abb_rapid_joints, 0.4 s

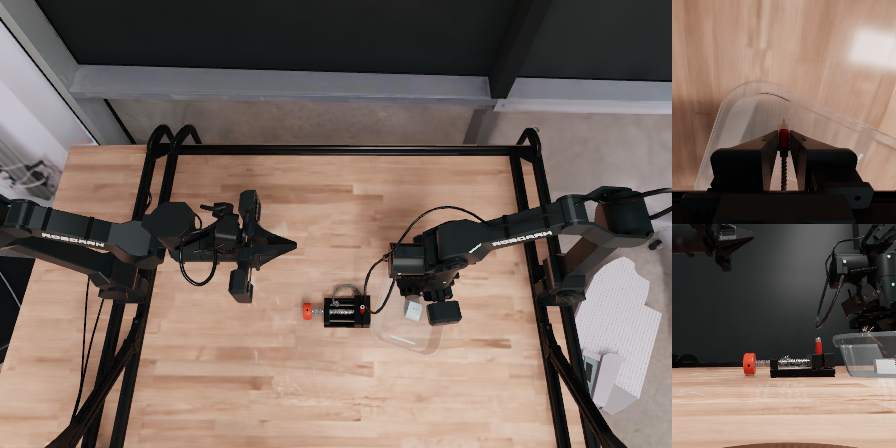R joints 1 95 55 -51 -1 -7, 267 4 39, 1 1 -100, -14 99 1, 10. Camera 457 319 1016, 1 -43 -90, -100 -2 -1
MoveAbsJ [0.5,94.6,55.4,-50.9,-0.7,-7.4], vmax, fine, tool0;
g_MoveTo 10.4;

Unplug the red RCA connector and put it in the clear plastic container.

MoveAbsJ [0.4,96.3,54.0,-48.1,-0.8,-7.3], vmax, fine, tool0;
g_MoveTo 0.0;
